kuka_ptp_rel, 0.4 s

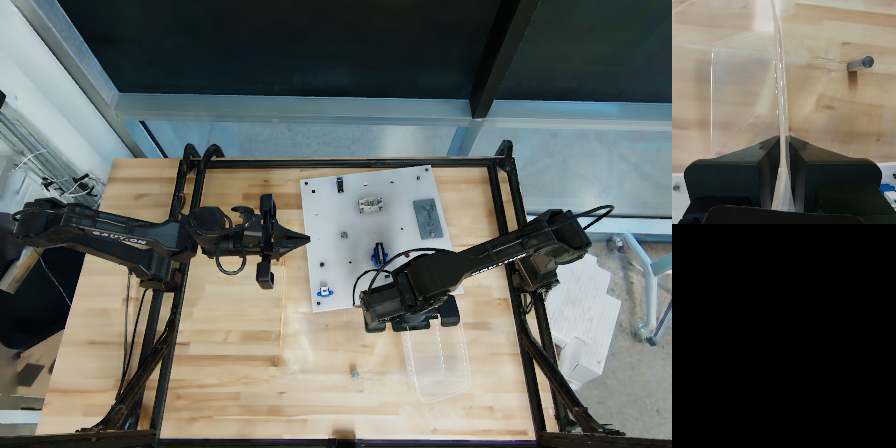R joints 17 106 92 -73 -9 103, 334 137 150, 1 17 -99, 100 8 3, 4. Camera 472 308 1024, 1 -43 -90, -100 1 -1

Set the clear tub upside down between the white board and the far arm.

PTP_REL {A1 2.20, A2 5.73, A3 15.14, A4 -1.71, A5 11.70, A6 -5.61}
GRIP(0.0)
